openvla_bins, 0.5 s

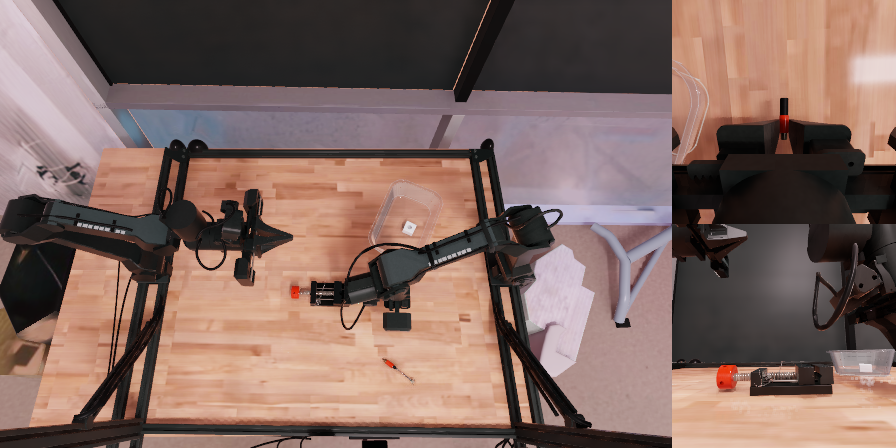R 152 174 996, 16 35 92, -4 94 -35, 9. Camera 1025, 3 -40 -92

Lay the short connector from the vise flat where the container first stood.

132 135 143 119 146 110 0
